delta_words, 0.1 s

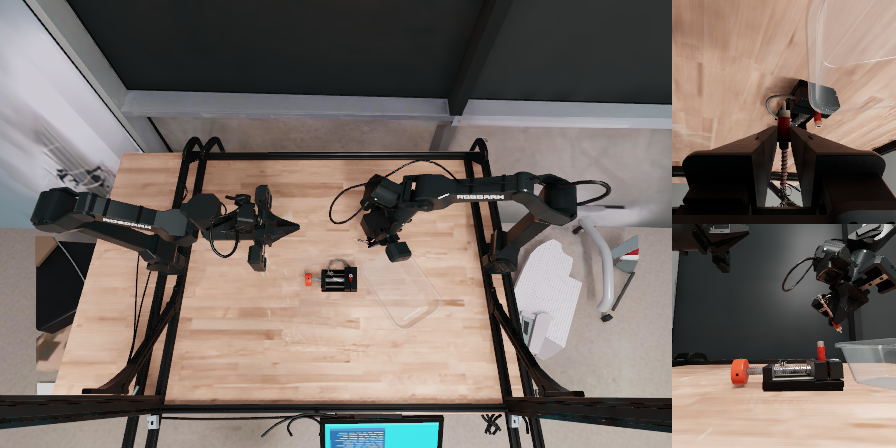R 93 917 367, -47 85 -24, 38 -5 -92, 11. Camera 1028, 0 91 42, 100 0 0

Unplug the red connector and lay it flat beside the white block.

R right 15 down 6 away 23 tipaway 3 cw 3 tipright 10 close 11
